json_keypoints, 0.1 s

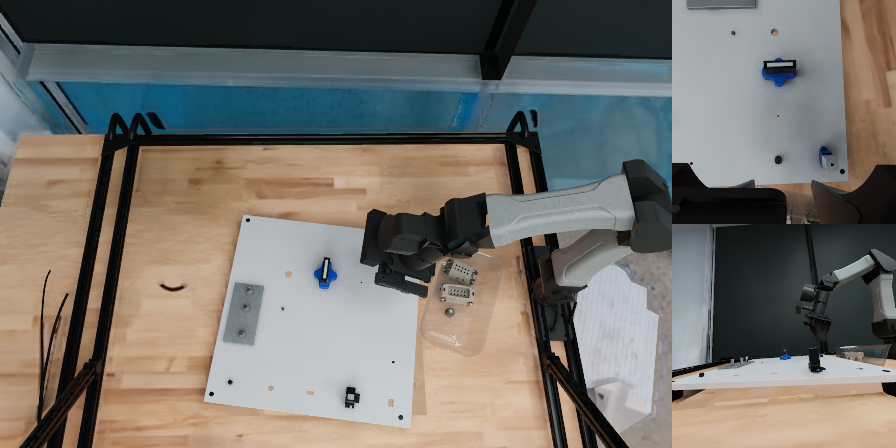R 295 -10 103, 37 -7 -93, -17 -99 1, 68. Camera 450 313 1056, -2 -41 -91, -100 1 2
{"arm": {"points": [251.5, -1.4, 214.1, 302.7, 33.0, 102.2, 288.1, -53.6, 103.3]}}

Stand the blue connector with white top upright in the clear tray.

{"arm": {"points": [292.5, -10.0, 216.8, 351.4, 26.7, 109.5, 340.7, -60.5, 109.7]}}
